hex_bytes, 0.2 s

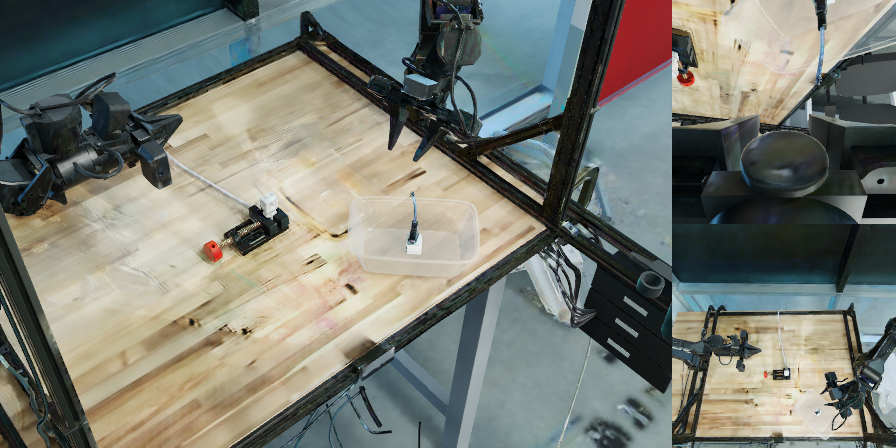R 111 843 1004, -41 71 -58, 83 3 -55, 43. Camera 1035, 0 71 70, 100 0 0

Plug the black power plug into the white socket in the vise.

8CD8D28A67928EF7C2798
